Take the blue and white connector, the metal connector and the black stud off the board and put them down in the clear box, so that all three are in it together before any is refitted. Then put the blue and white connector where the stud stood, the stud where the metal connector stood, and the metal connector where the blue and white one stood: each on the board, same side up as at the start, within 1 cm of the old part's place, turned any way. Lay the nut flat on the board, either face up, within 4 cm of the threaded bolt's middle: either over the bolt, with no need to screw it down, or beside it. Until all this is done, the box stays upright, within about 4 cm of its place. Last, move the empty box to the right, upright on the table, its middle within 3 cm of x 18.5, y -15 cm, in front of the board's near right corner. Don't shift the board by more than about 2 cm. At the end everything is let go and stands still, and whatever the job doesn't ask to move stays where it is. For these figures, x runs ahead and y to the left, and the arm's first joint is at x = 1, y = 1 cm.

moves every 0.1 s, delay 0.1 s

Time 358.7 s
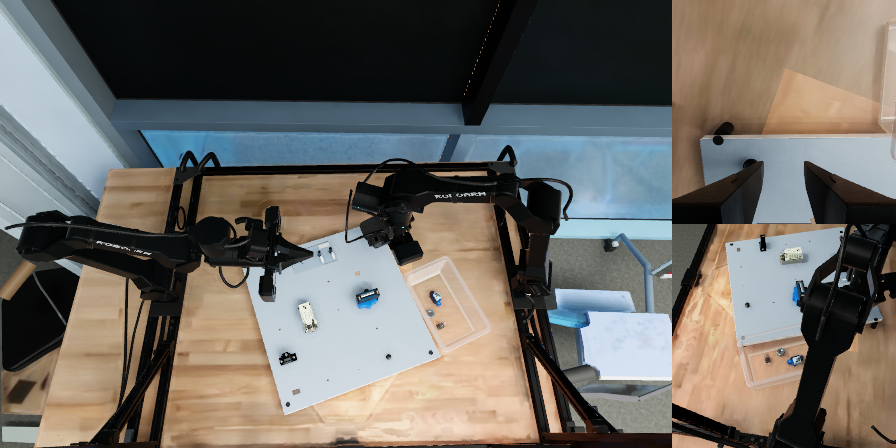C564 R532742361500600500535500406029

R493501512
R495500507
R497502505
R497504504500501499500
R497505504
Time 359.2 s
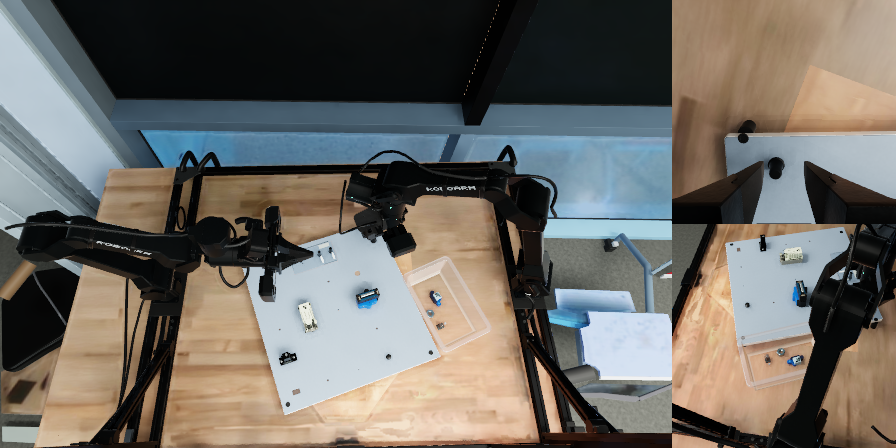C564 R529743367500600500534500406029

R497504504
R498504503
R498504504
R498503503
R498501502
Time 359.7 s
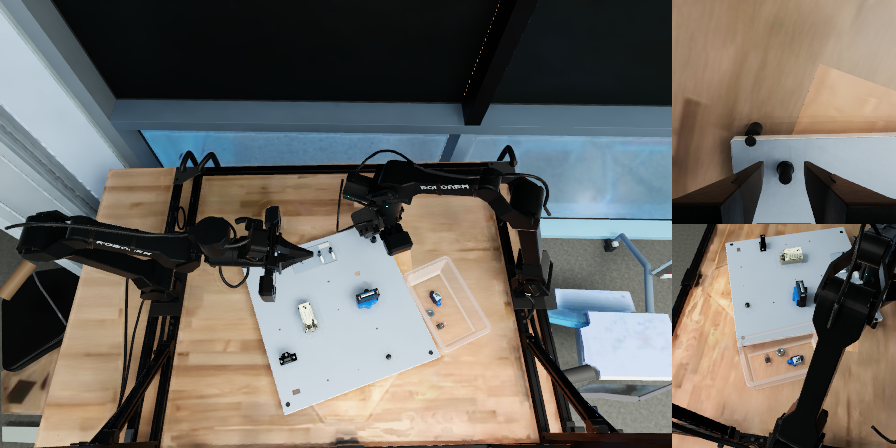C564 R528745369501600500533500406029

hold
hold
hold
R494502496
R488503493
R487509492
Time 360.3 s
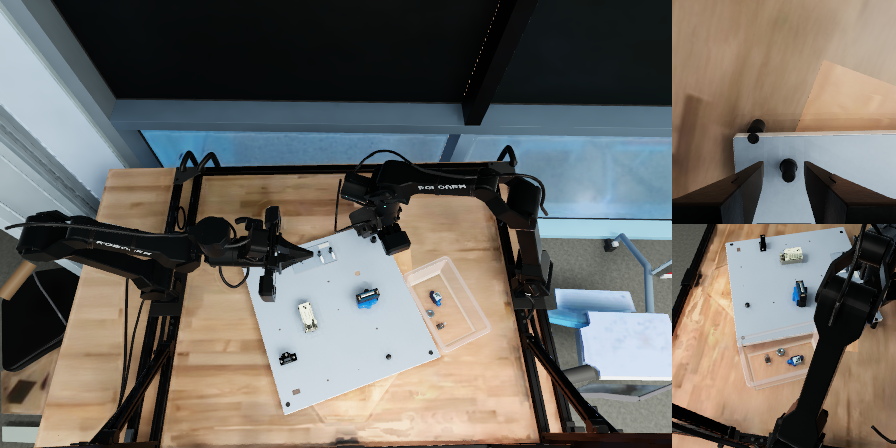C564 R526746368501600500534500406029

R490513493
R495515497
R498513499
R501510500
R501507500
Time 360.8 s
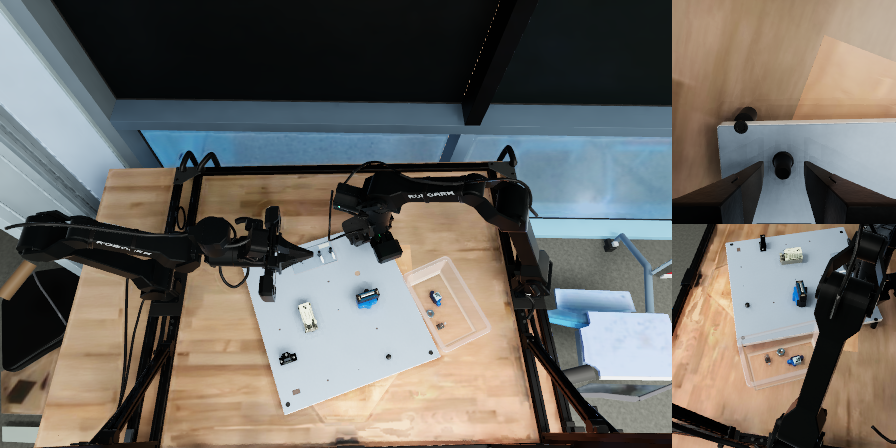C564 R523751366501600500534500406029

R501503500500501500476
R501501501500501500476
R500501500500500500486
R500501500500500499491
R500500500500500499491
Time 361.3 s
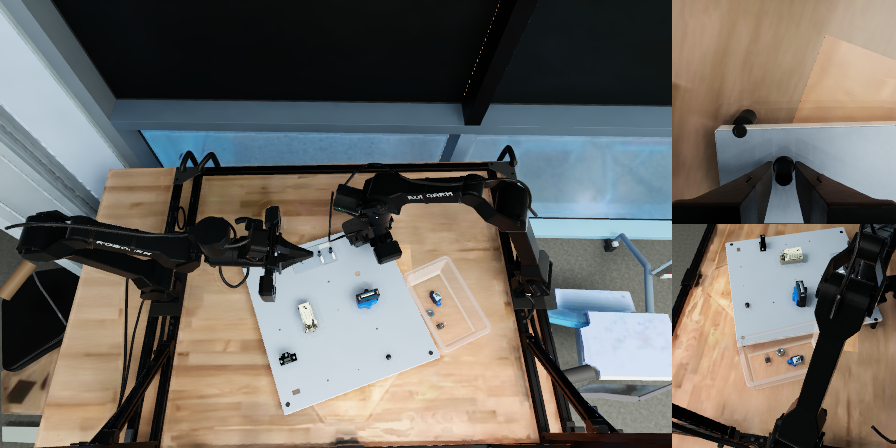C564 R523753366501600501533500406015

R500500500500500500491
R500495500
R501489500
R501480500
R500473500
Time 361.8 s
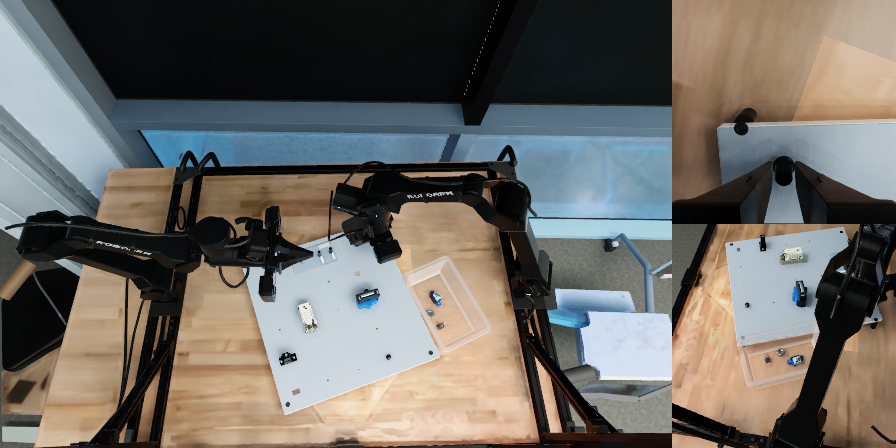C564 R523752366502600500533500406015

R500482500
R500493500
hold
hold
hold
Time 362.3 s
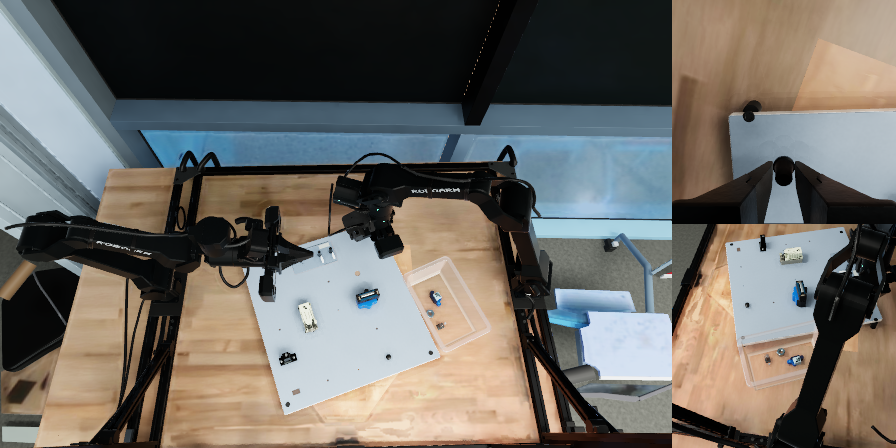C564 R523744366501600501533500406015

R505497495
R510493490
R518494482500498500490
R523497478
R526500474
R525500475
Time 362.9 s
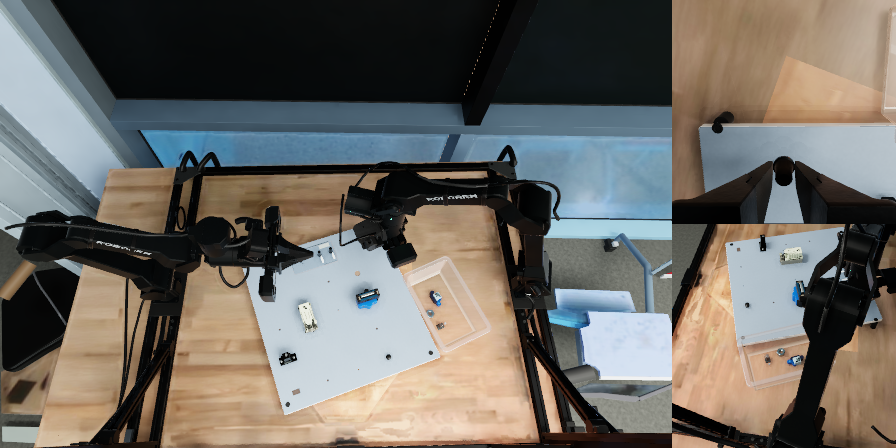C564 R530742359502600501535500406015

R525500475500499500490
R525500475
R526500475500499500490
R526500475
R525500474500498500490
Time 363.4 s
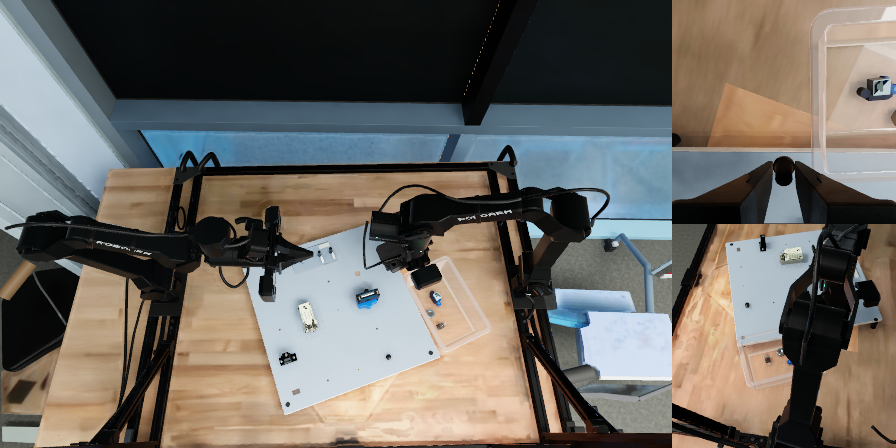C564 R543742346501600501537500407015

R525500475
R525501475
R526502475
R525503474500499500490
R525504474
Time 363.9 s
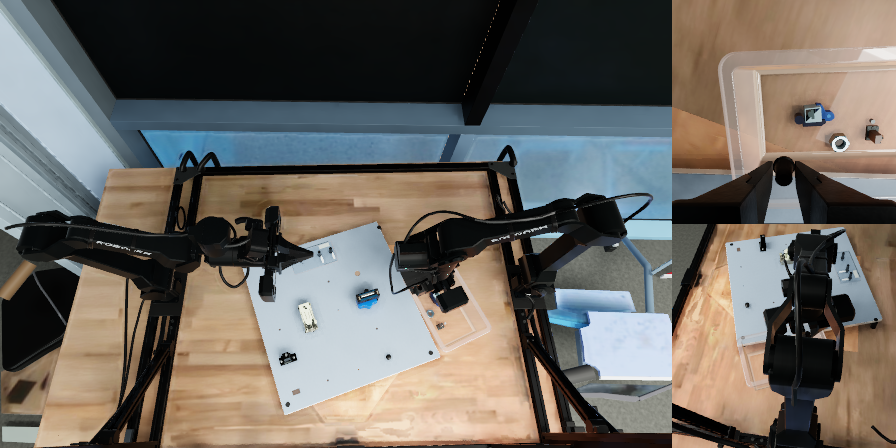C564 R554742334501600501538501408015

R525508476
R524511477500499500490
R522517478
R518518482500499501490
R511513489
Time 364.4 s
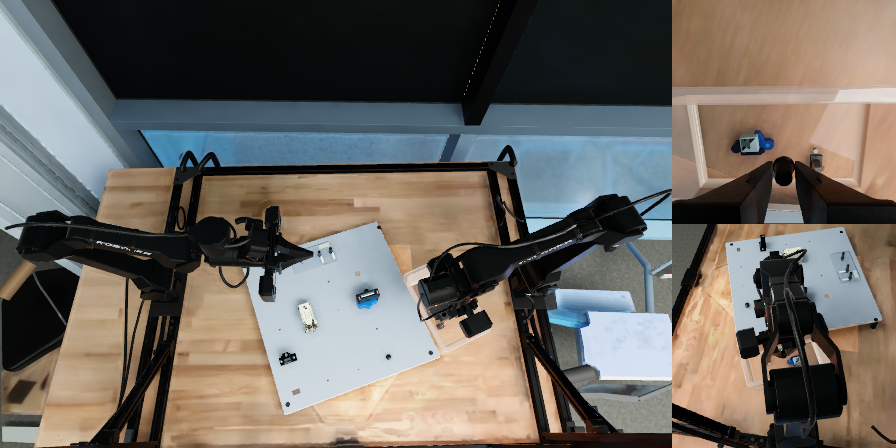C564 R567747321501600502540501409015

R506514494
R504515496
R504516497
R502512498
R502510498500499499490
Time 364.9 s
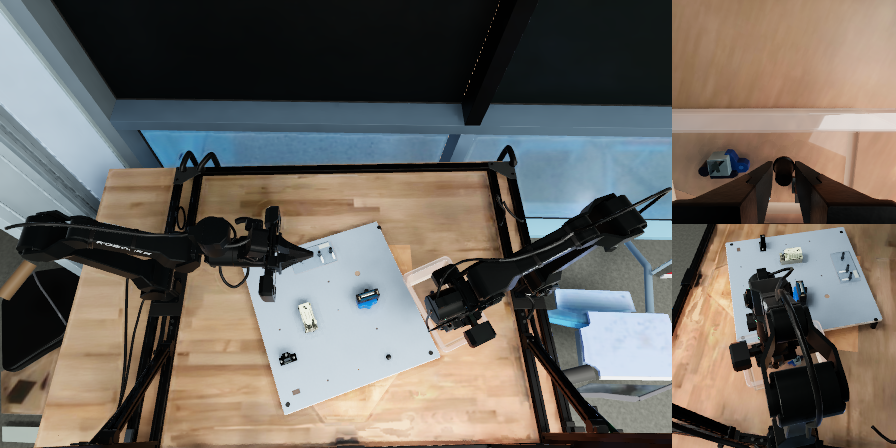C564 R570754318500600501541501409015

R502508499
R501507500
R501507500
R500506500
R500506500
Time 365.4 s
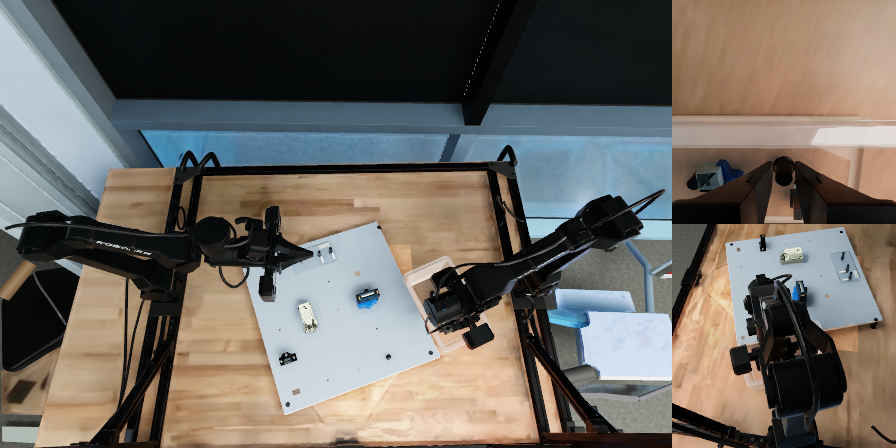C564 R570758318500600502541501409015

R501505500
R501503500
hold
hold
hold
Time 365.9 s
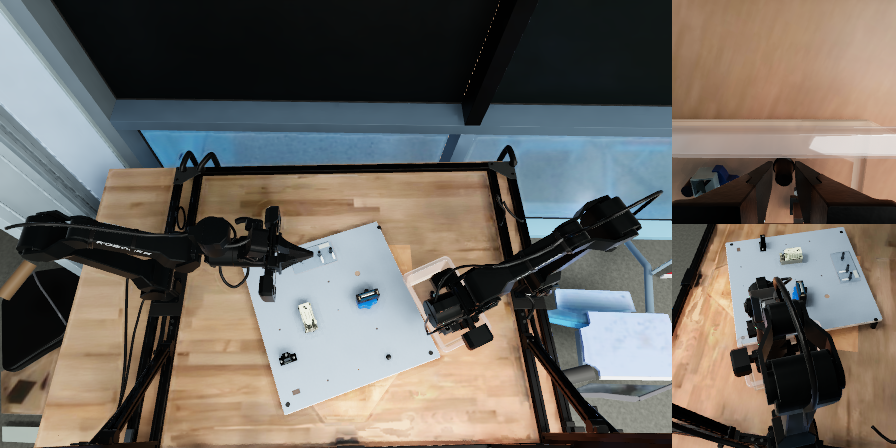C564 R570760318500600502541501409015

R500500501500500500514
R500500500500500500510
R500500500500500500507
hold
hold
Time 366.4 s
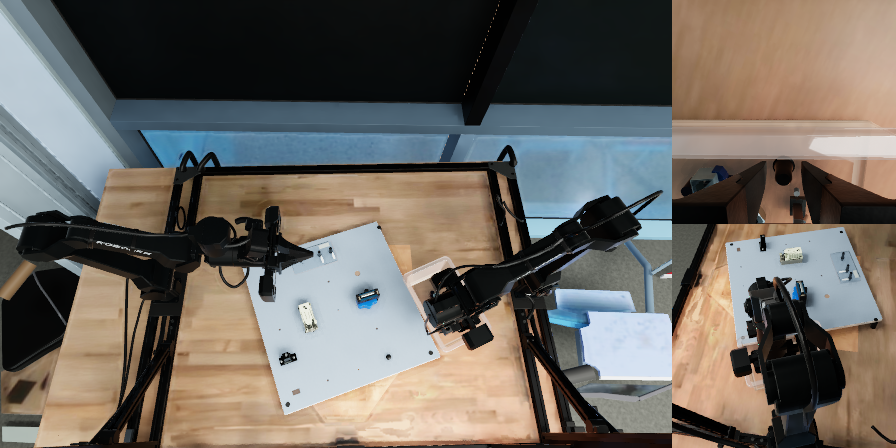C564 R570760318500600502541501409025

hold
R500491500
R500483500
R497482502500508501500
R497487504500516500500
R495490505499521501511
R495492506499521501511
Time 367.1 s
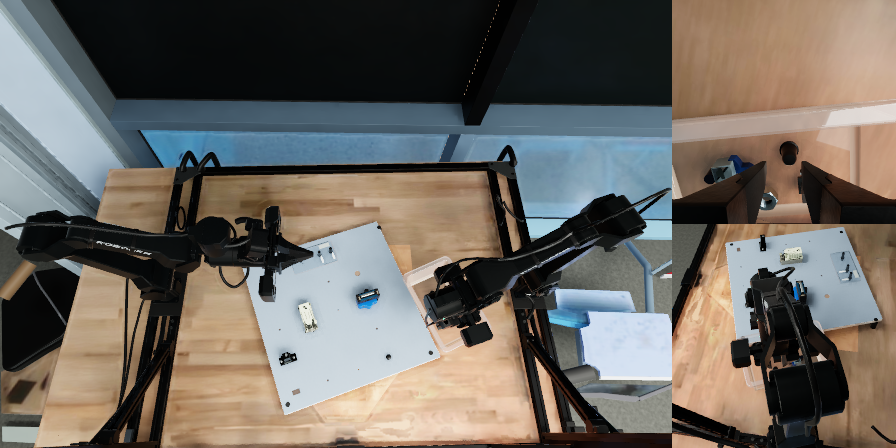C564 R569753319500600502528501404026

R494494508500520500507
R493495509500520500500
R492496509500520501500
R493498509500520500500
R493499509500520500500
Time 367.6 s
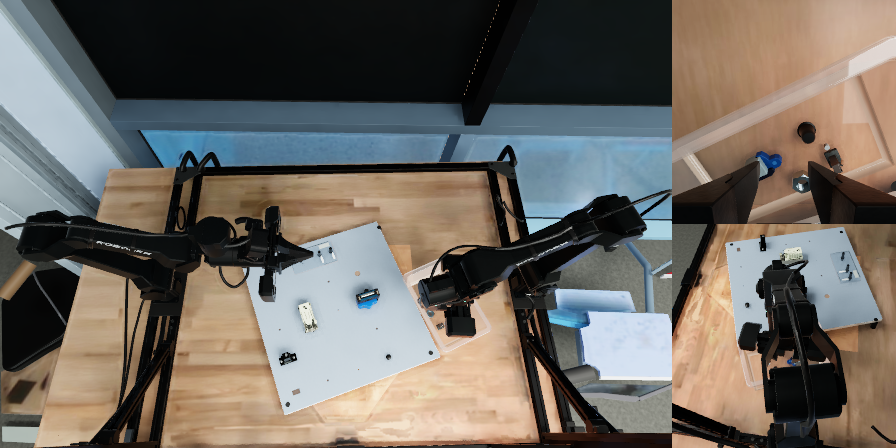C564 R566751323500600501493501400035

R493499509500521500500
R493500509499521500500
R493501510499520500500
R493501510500520500500
R492500509500520501500
